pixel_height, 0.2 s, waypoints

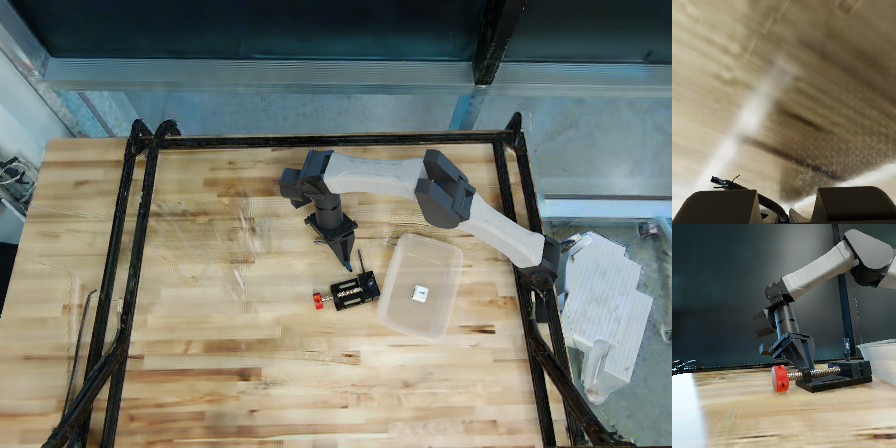R 17 1045 374, 10 91 -41, 85 14 51, 8. Camera 1065, 0 91 40, 100 0 0

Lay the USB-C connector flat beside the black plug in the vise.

R345262016500501497492
